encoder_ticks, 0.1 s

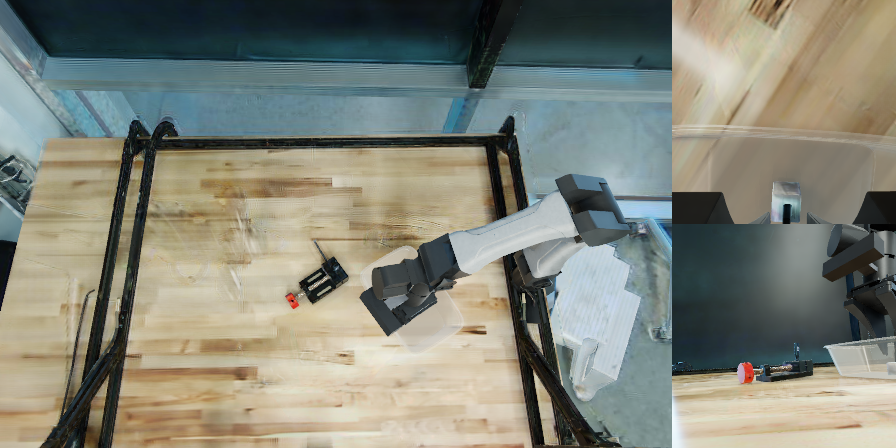R joints 12 91 56 -44 -5 -22, 262 53 49, 18 13 -98, 56 -83 -1, 30. Camera 441 317 1080, -1 -39 -92, -100 1 1
2181,3078,2685,1550,1992,1800,30

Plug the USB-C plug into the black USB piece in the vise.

2179,3079,2665,1559,1996,1814,29
